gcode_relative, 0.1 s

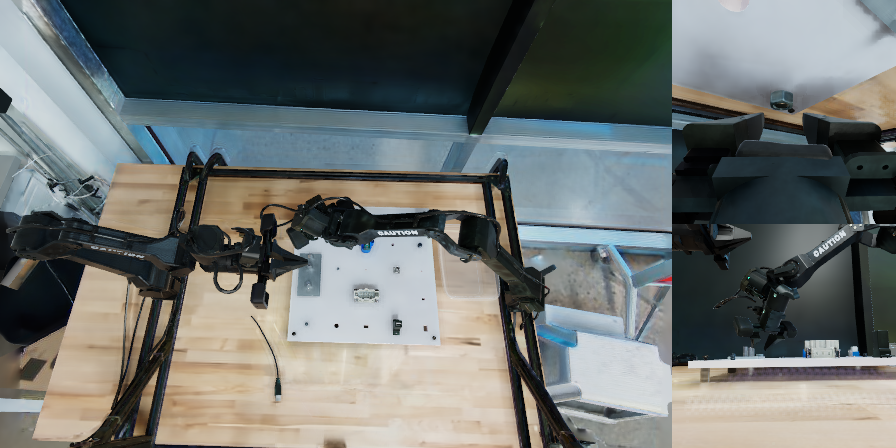R 537 -214 61, 36 -60 -72, 84 53 -2, 38. Camera 476 244 1018, 0 -42 -91, -100 -2 1

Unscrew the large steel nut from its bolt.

G91 G1 X1.5 Y-1.7 Z-1.0 A-0.2 B0.0 C0.0 S38.5
